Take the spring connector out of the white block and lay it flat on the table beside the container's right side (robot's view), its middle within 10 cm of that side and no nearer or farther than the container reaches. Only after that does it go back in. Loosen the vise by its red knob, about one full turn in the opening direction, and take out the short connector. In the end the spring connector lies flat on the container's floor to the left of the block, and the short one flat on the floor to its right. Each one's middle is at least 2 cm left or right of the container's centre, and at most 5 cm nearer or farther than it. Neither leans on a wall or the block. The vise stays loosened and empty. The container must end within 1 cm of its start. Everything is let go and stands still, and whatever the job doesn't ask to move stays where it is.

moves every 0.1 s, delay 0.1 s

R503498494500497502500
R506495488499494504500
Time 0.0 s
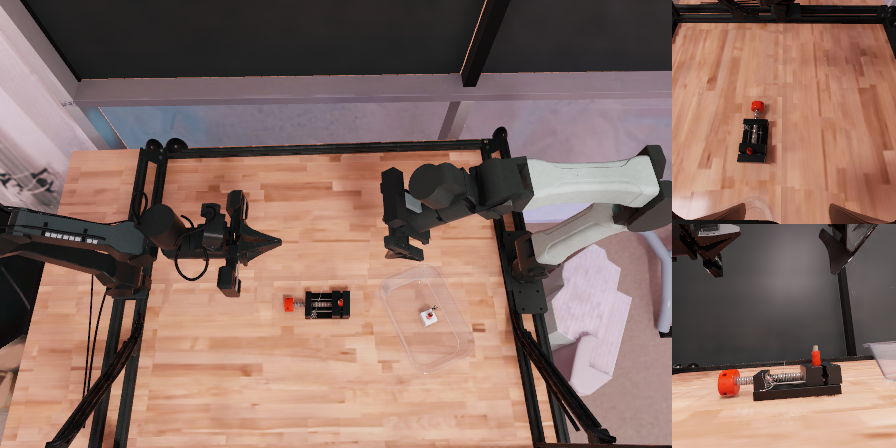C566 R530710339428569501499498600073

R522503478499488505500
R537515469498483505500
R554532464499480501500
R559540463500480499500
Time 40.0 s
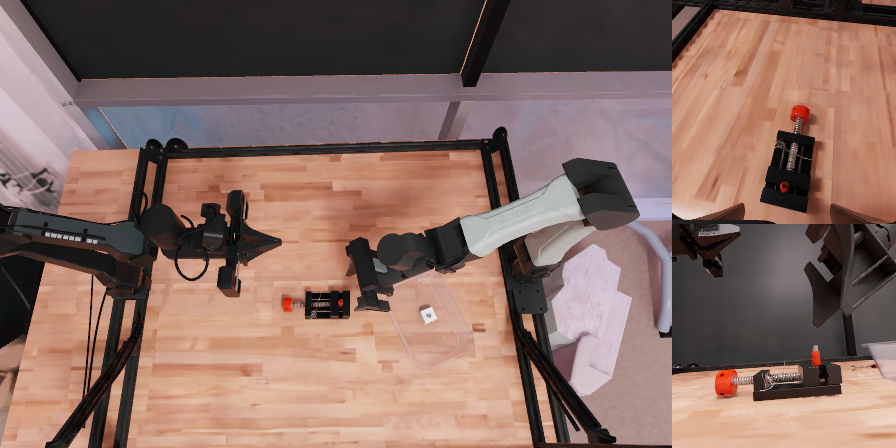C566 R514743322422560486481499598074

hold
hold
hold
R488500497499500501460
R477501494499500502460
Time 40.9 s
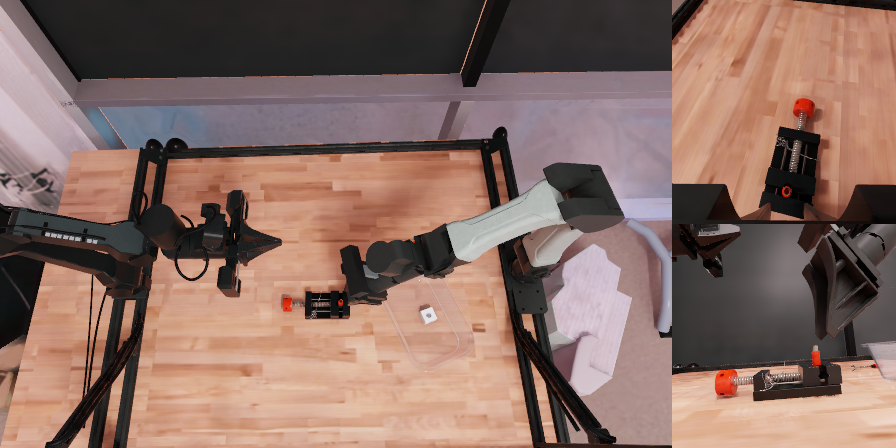C566 R512750321425565486481499598029

R478507495498501507500
R480508496498501507500
R484508497498501506500
R490510498498501504500
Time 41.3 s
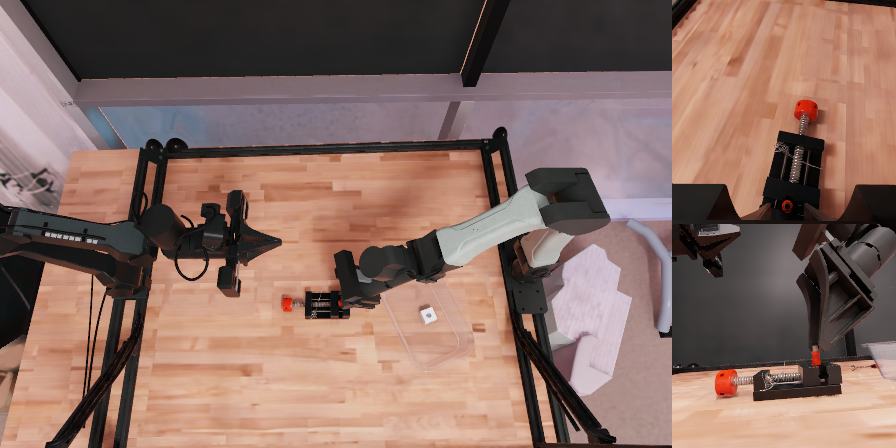C566 R508753320424563486480498598029

R493509499
R492506499
R491504498
R491504499
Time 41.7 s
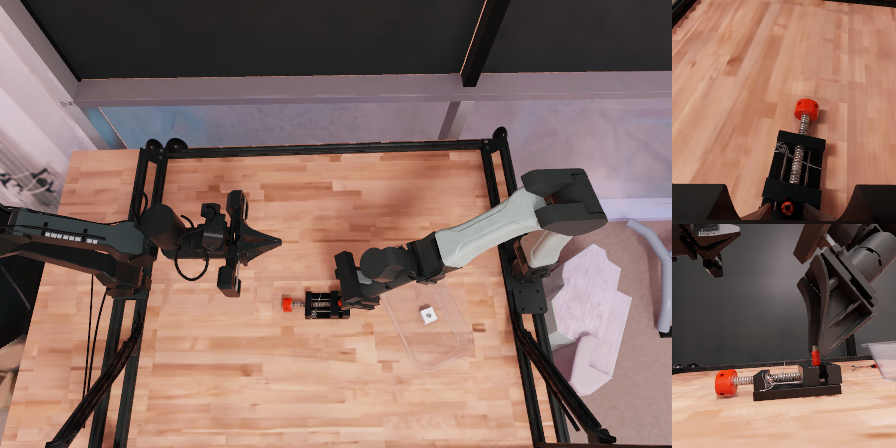C566 R508755320423562486480498598029

R492504499
R493505499
R494504499
R495501499
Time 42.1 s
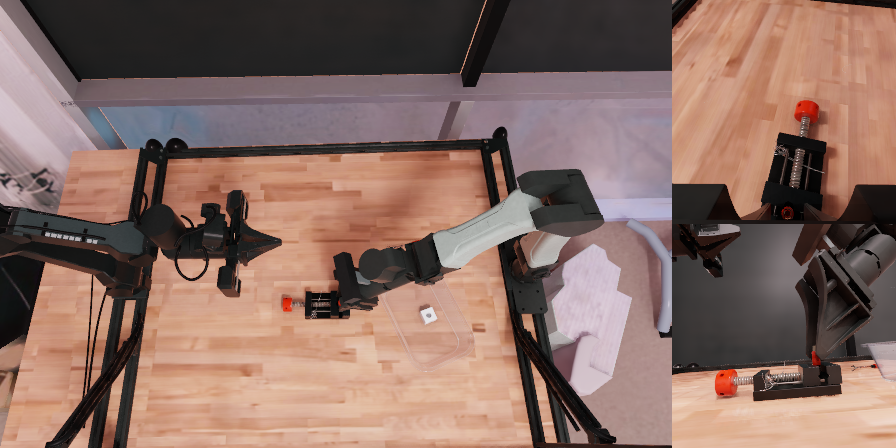C566 R507756320423562486480498598029

R497499500
R498498500
hold
hold
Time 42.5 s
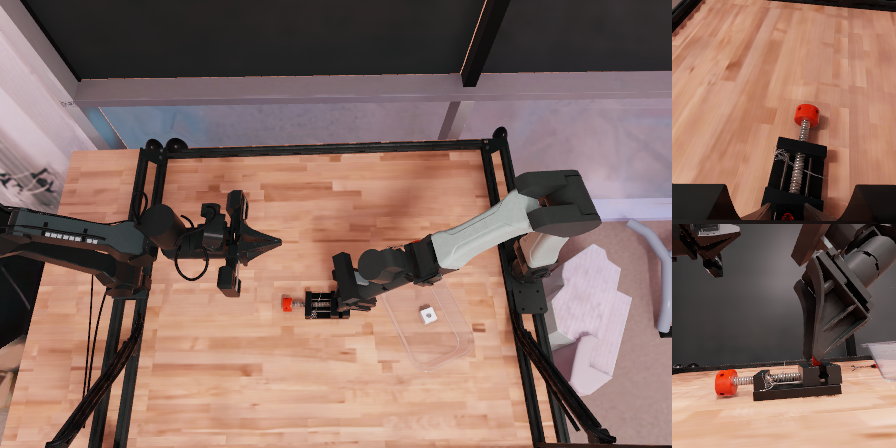C566 R506756320422560485481499598029

hold
R501500501500500499471
R501501501501500498471
R501494500501500498485
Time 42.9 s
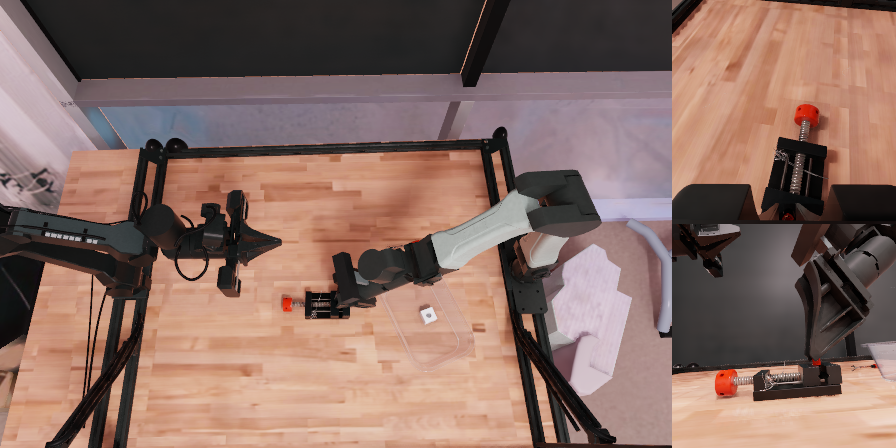C566 R506756320422560486481499598011

R500487500501499498492
R500481500501499498492
R500476500501499499492
R501472500
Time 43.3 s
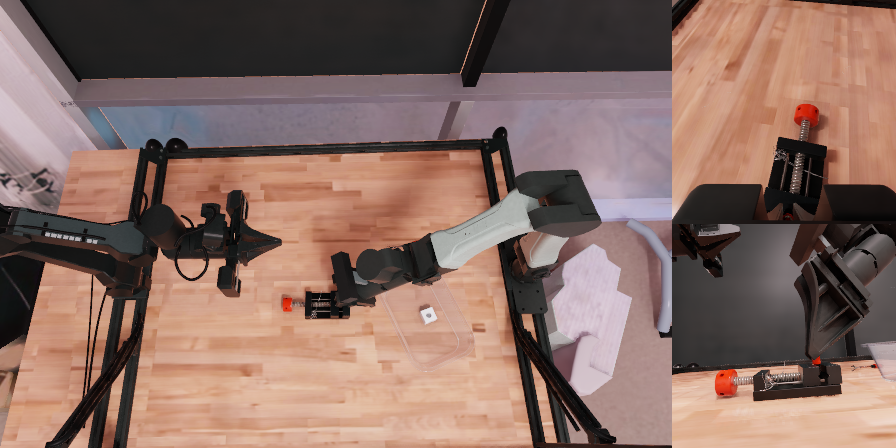C566 R506755320423562486481499598008

R501467501
R502463501
R502462501500499501492
R503452500
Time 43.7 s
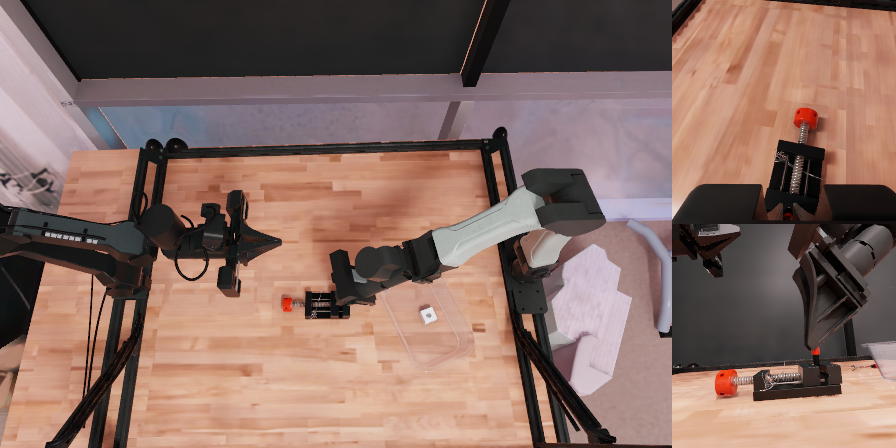C566 R506751320424563486481500598008

R504444500
R514451501502499495492
R525463504503499489492
R546485508506499477492
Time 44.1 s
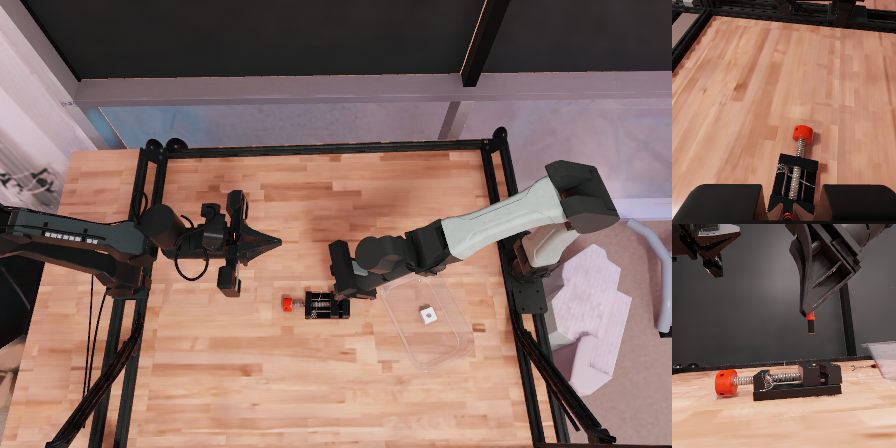C566 R506739320423563486481500598008

R564503511508499467492
R576509513509499461492
R582506513510499458492
R579502512509498459492
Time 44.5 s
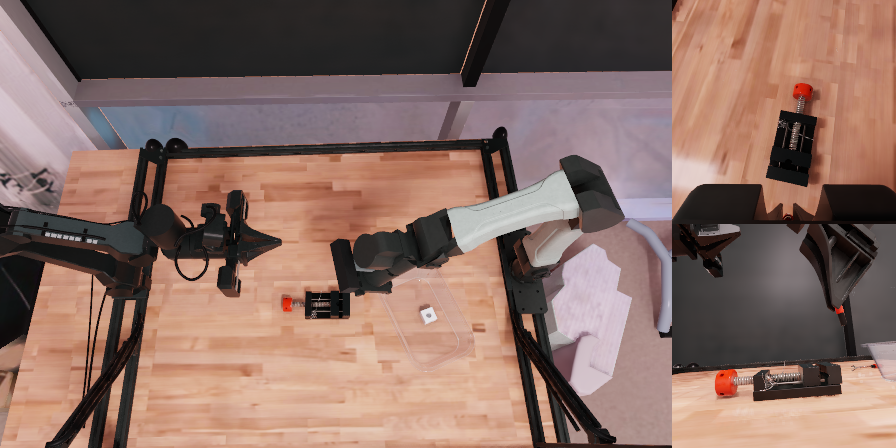C566 R519739322443582489482500598008

R575501511509498461492
R572506511509499462492
R571509510508499463492
R556510508507499470492
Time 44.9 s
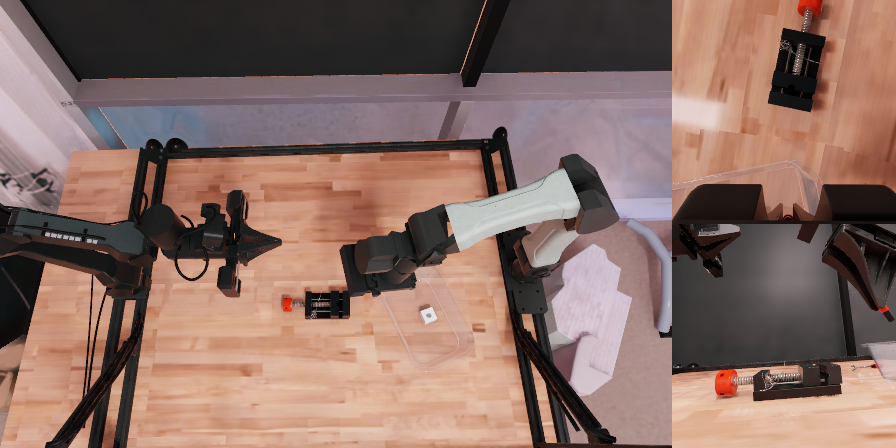C566 R537740324474596495481500598008

R540510506505499479492
R523518503503499488492
R515526501502499493492
R512536500501499495492
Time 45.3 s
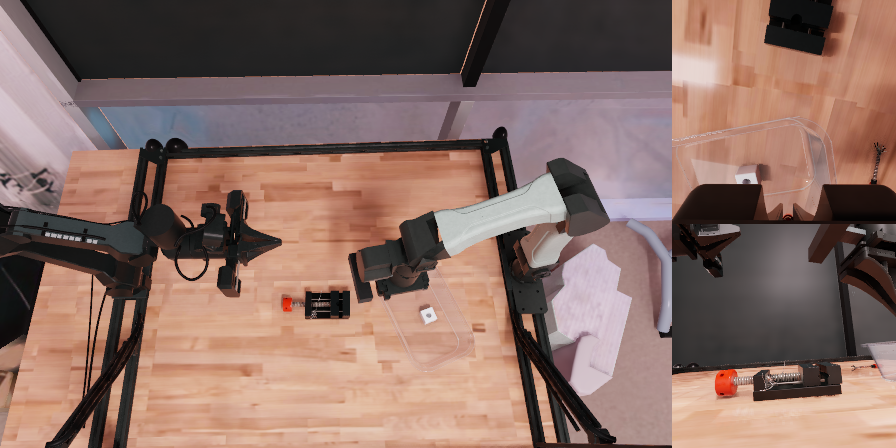C566 R547745326494600498481501598008

R504540499
R498536498
R495530497500499503492
R495519497500499503492
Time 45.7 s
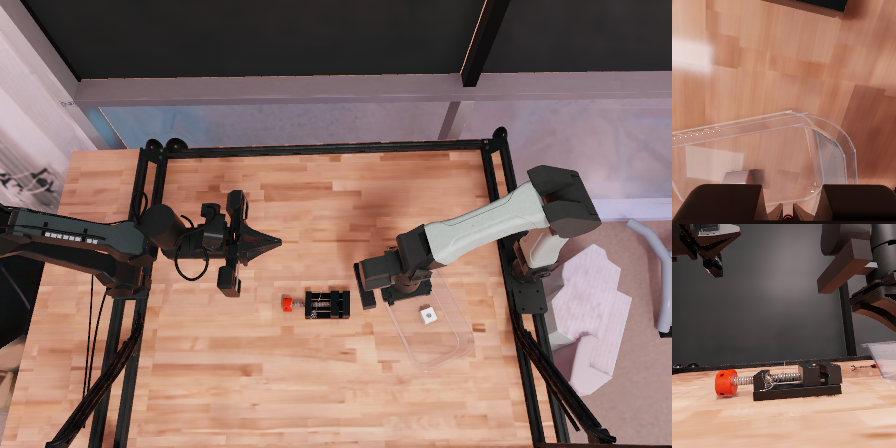C566 R552756326501600500481501598008

R496512498
R497506498
R499503499
hold
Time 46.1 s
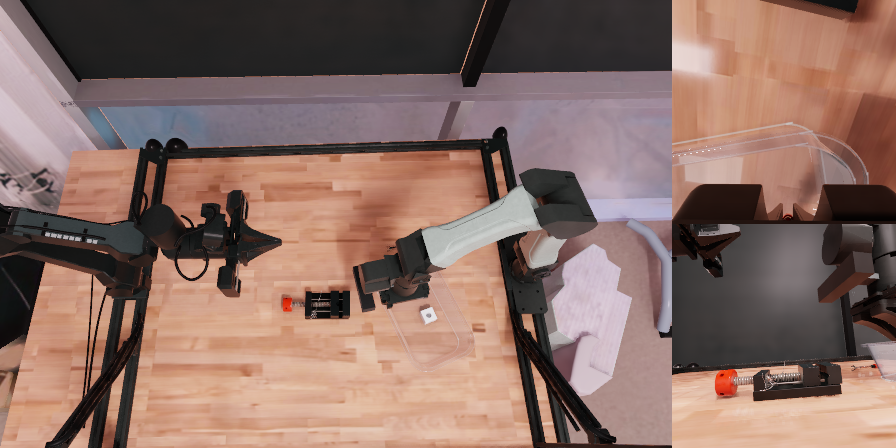C566 R551760326499600499480501598008

hold
hold
hold
hold
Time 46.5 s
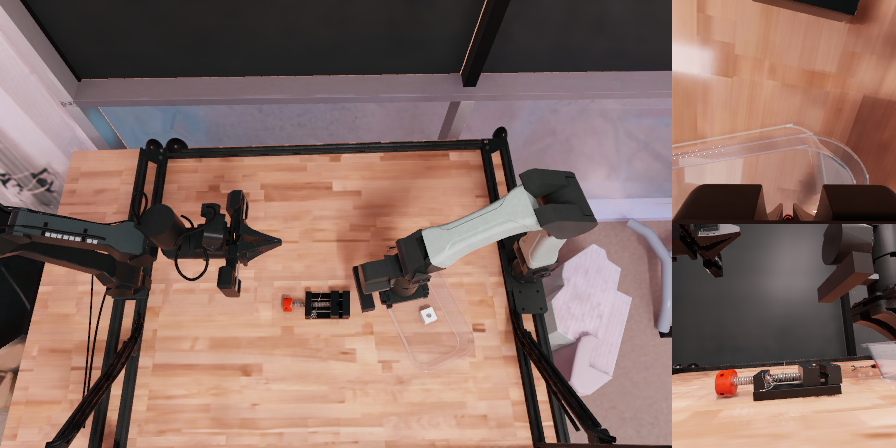C566 R551760326499600499480501598008

hold
hold
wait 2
R501499500500500499514
R501498500500500499512
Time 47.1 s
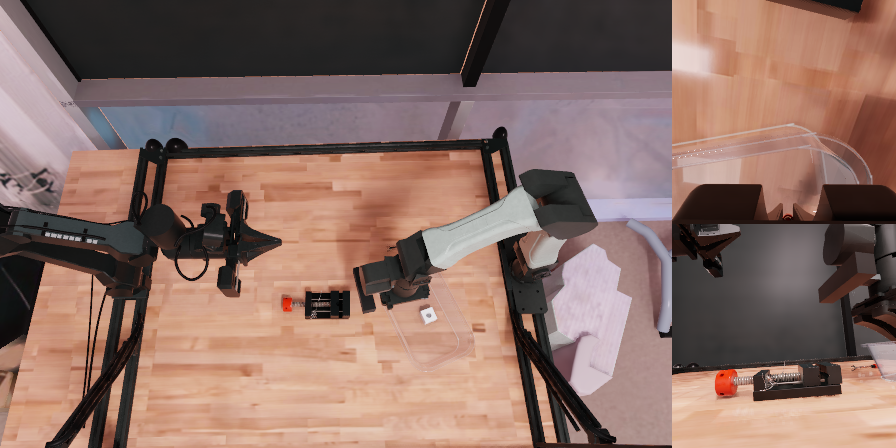C566 R551761326499600500480500598008

R504488500500500498512
R506479501
R505457500500499498500
R500436500
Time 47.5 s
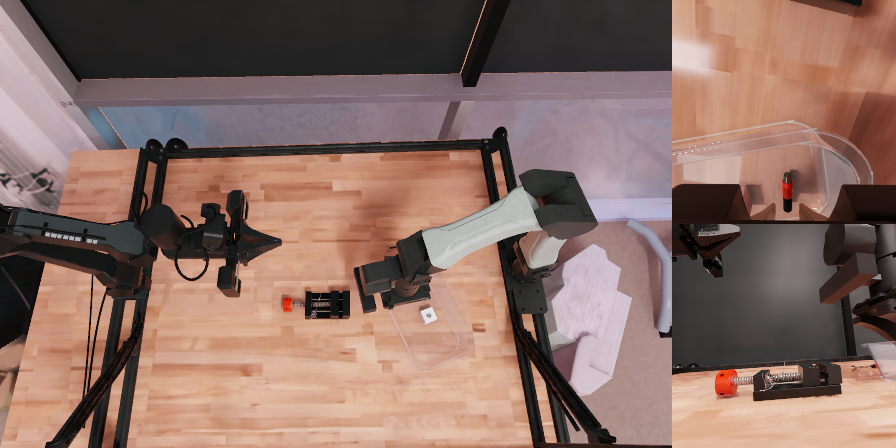C566 R552760326501600500480500598021

R495438509498497505525
R498451521496495509525
R511474547497494510515
R518489569497494510500
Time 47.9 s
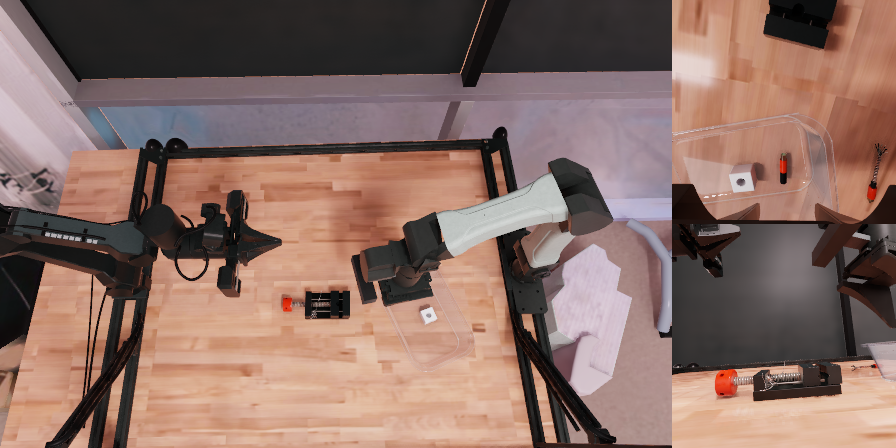C566 R548745329491600499478499598048

R520498572497494510500
R513501563496492512500
R503507545496491510500
R500513535497492507500
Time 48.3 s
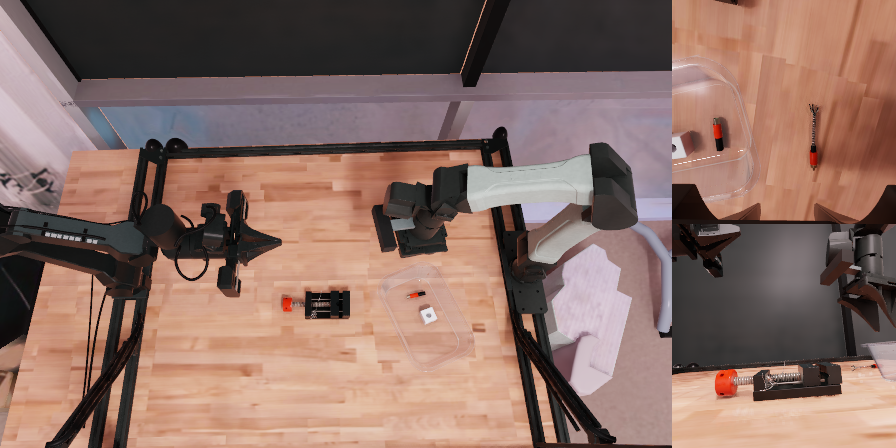C566 R557745352486599498481499598046

R499512520498494504500
R500510511498496502500
R498506504498497502500
R498504502497497502500
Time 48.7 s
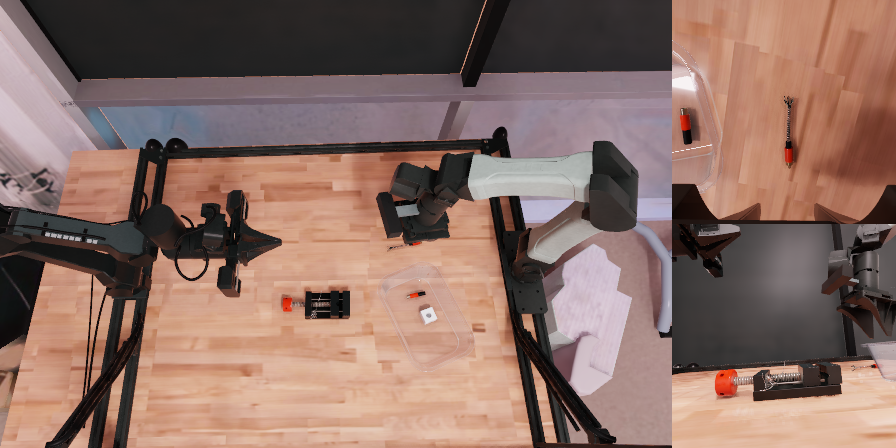C566 R559748359483599498479499598046

R498503501497498501500
R498502500497499501500
R498502500497499501500
R498502500497499501500
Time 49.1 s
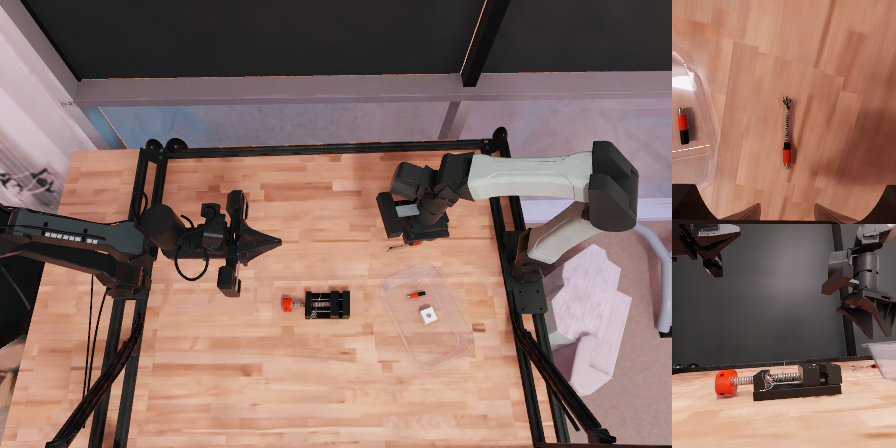C566 R559748359483598498478498597046

R499502500497499501500
hold
hold
hold
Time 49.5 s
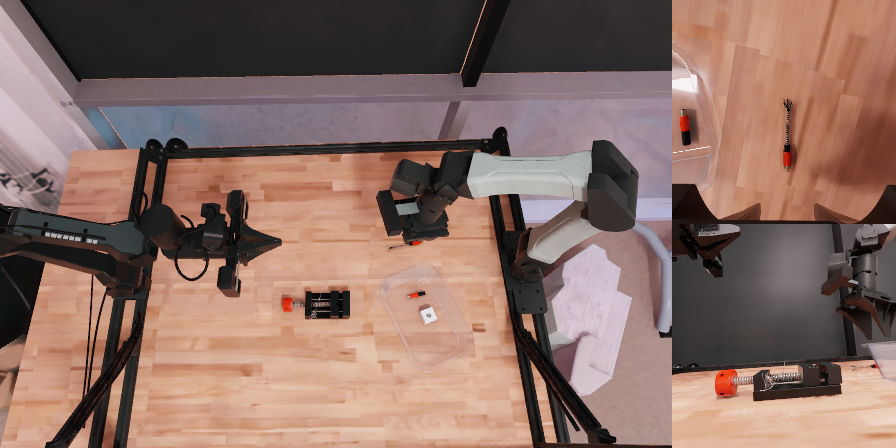C566 R558748359481598495477500597046

hold
hold
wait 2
R494505501502501498483
R487509502504501497483
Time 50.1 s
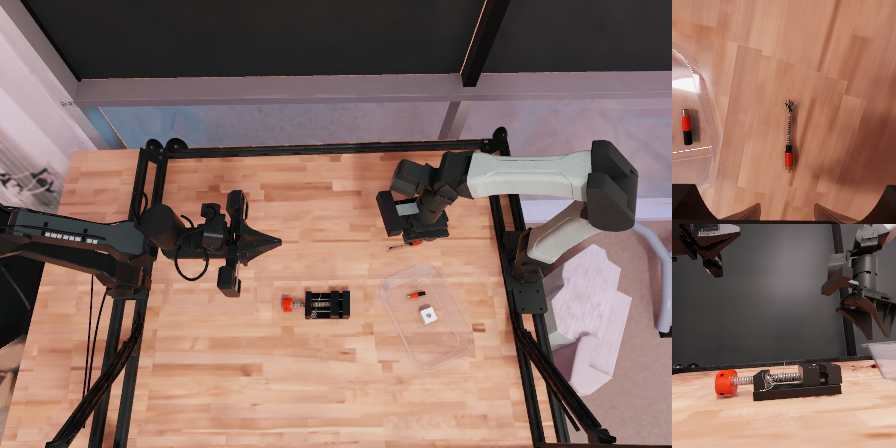C566 R558749359482598494477501597041

R484518501504501495494
R482521501504501496507
R483519502504501499500
R484517504504501502500
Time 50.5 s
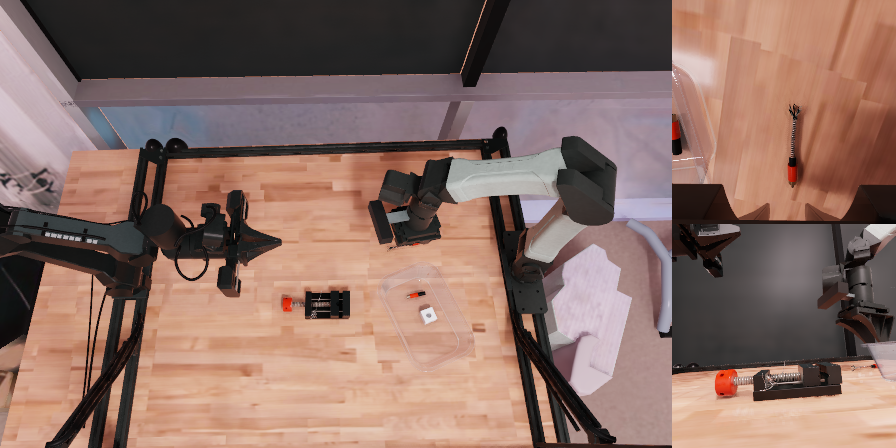C566 R557757358490599492476505597031

R488516504504501504500
R493519502504501503500
R498516501503501501500
R498510501503501500500
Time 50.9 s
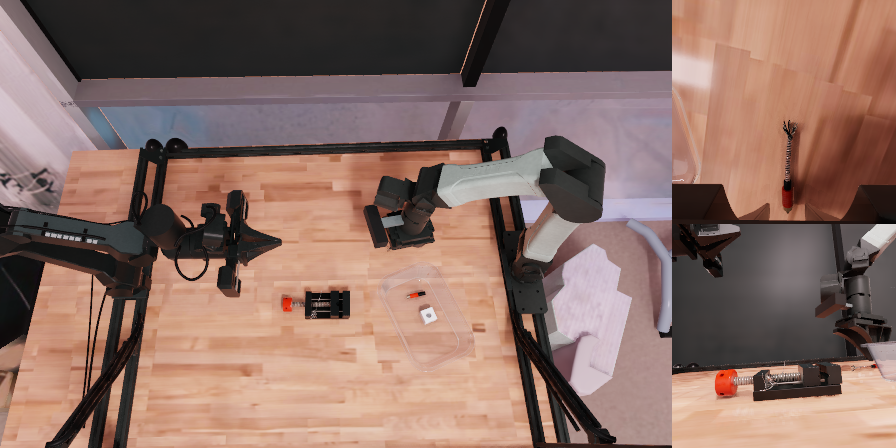C566 R555763358489599493476504597031

R496503501503501501500
R496500502503501501500
R498499501503501500500
R499499501503501500500
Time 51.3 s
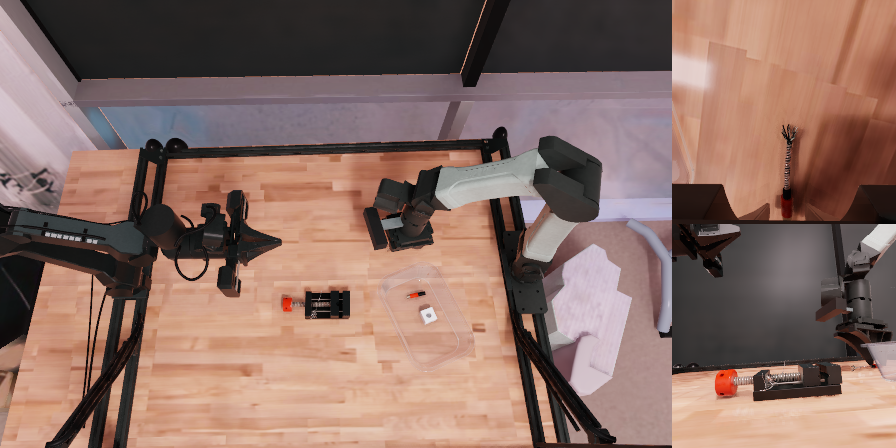C566 R555765359488599493476504597031

R499499501503501499500
R500499500503501499469
R501498500502501498469
R503490499502501498483
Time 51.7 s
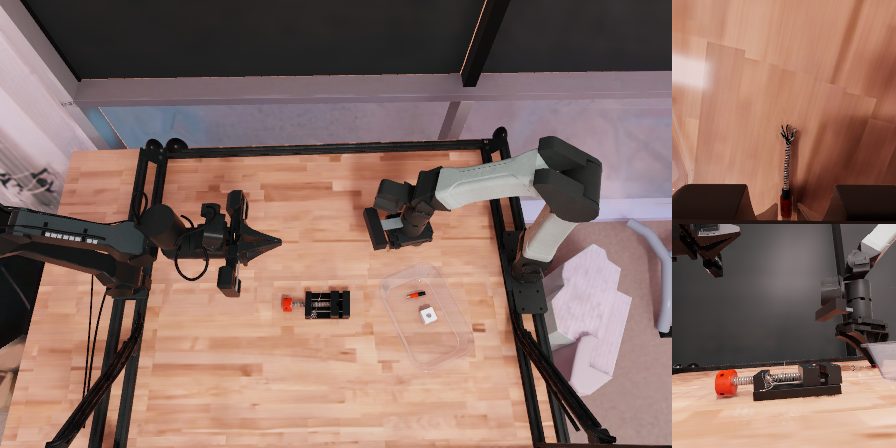C566 R555765359488599494476503597012

R506482499501501498492
R506461499501501497492
R505440500501501498492
R502431494502503501492
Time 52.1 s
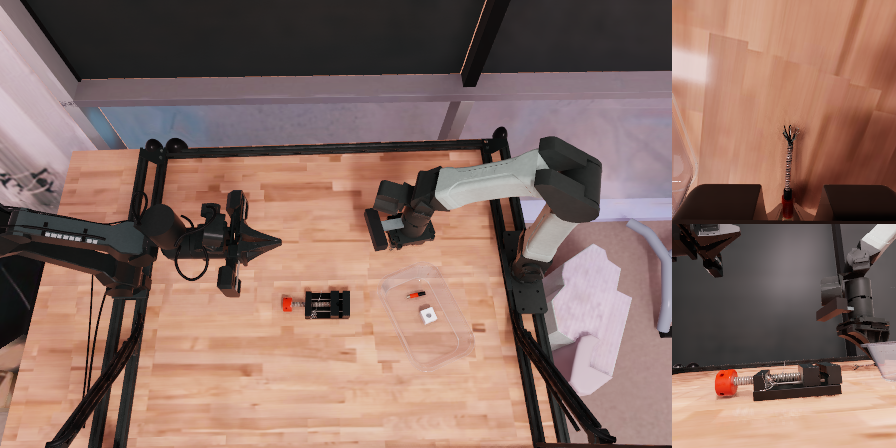C566 R556762358492600495477503597008

R505434486502505502492
R517457461501508499492
R525476443500512497492
R528486427500514497492
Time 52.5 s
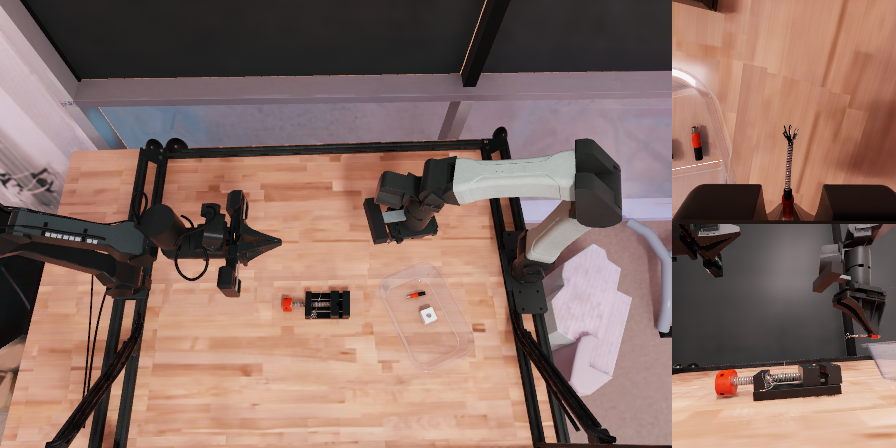C566 R553746352486599498479499598008

R530490422500516497492
R527490426500517498492
R521490431500517499492
R516489440500517501492
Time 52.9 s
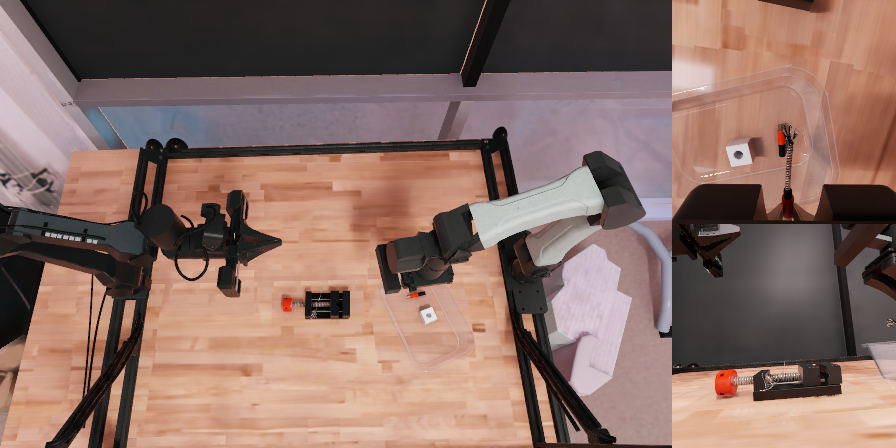C566 R559744326488599499484499599008

R511487444500515502492
R507492451500513502492
R506499456499511501492
R504513471499509500492
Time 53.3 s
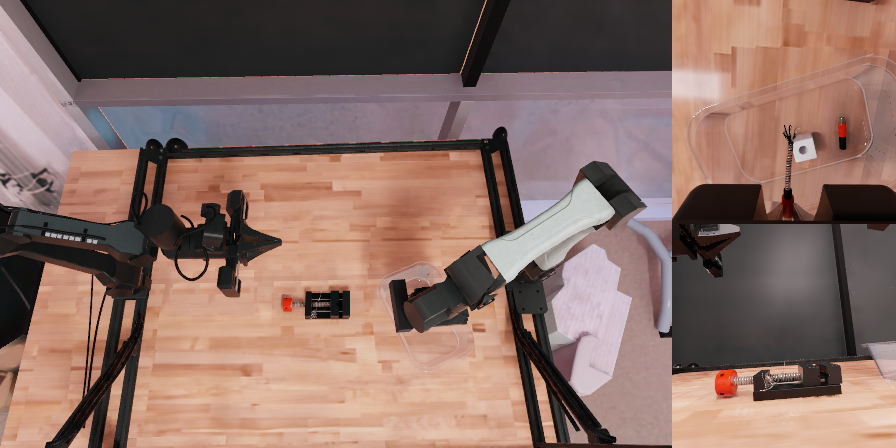C566 R563744307487599500491499600008

R498521480498507501492
R494529491498505502492
R496535498
R497531499
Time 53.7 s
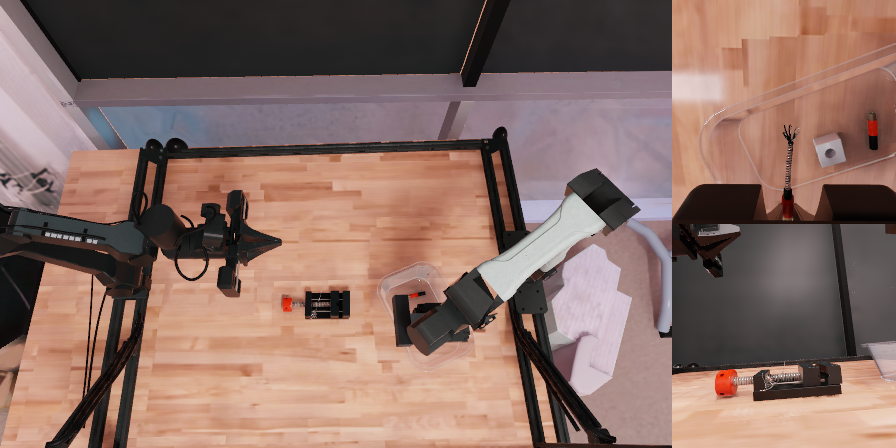C566 R565751302489599501496499600008

R495524498499500502492
R492519496498500503492
R492517496498500503492
R496514499
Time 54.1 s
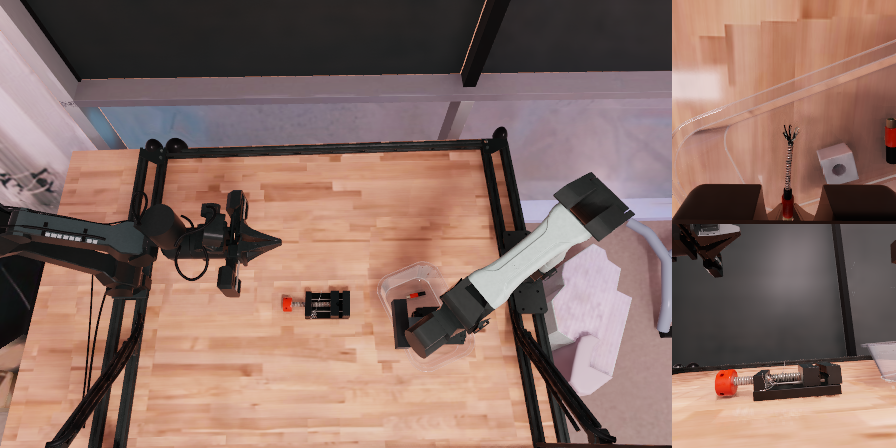C566 R565760302489599501497498600008

R498510500500500501492
R498505500
R497502500
R498501500
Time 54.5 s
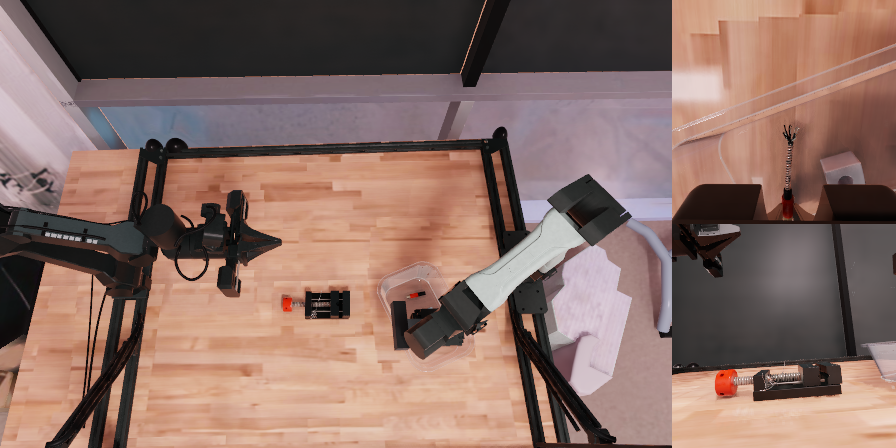C566 R565763302489599501497499600008

hold
hold
hold
R500500502501500500514
R501499502501500499511
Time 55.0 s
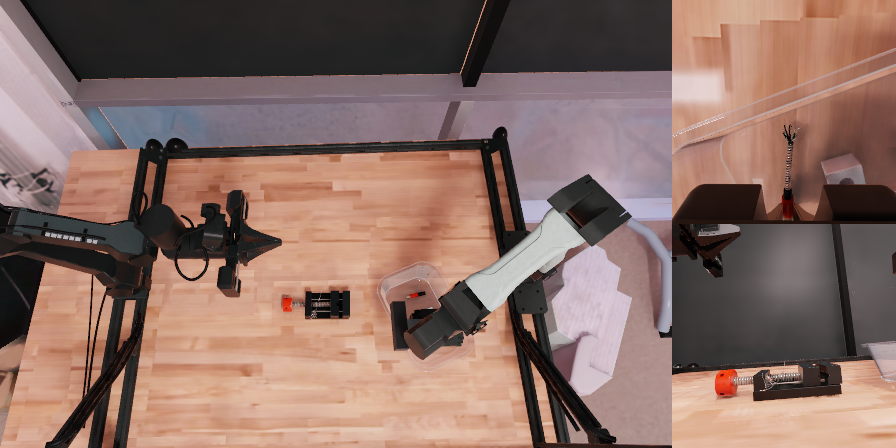C566 R565763302488599501497499600008

R503490503501500498511
R506481505
R505459506502499498500
R502436506502498500500
